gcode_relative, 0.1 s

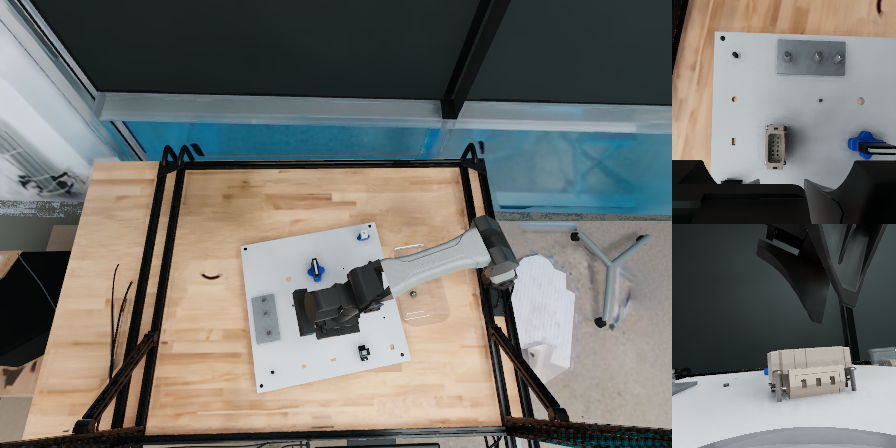R 417 116 108, 34 6 -94, 21 -98 1, 53. Camera 451 302 1063, -2 -41 -91, -100 1 2

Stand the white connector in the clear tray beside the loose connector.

G91 G1 X3.2 Y1.3 Z0.1
